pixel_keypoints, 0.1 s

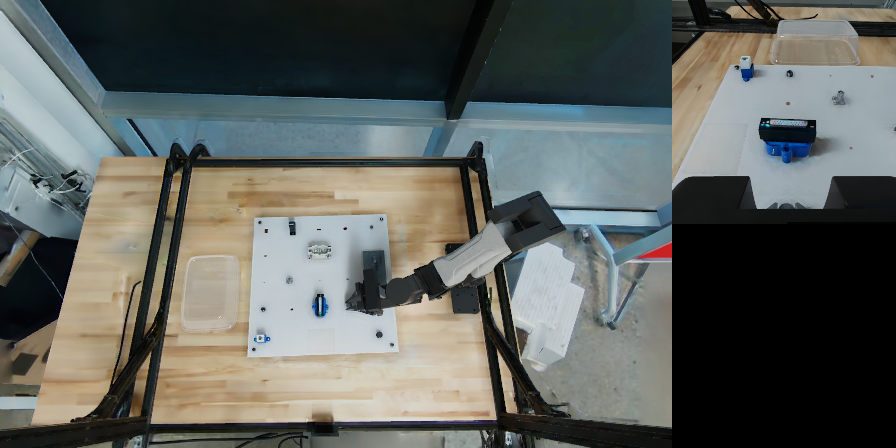R 37 214 1029, -90 23 36, -7 -92 39, 13. Camera 1072, 1 -40 -92

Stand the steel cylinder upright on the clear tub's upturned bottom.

R559609491515627494514615489
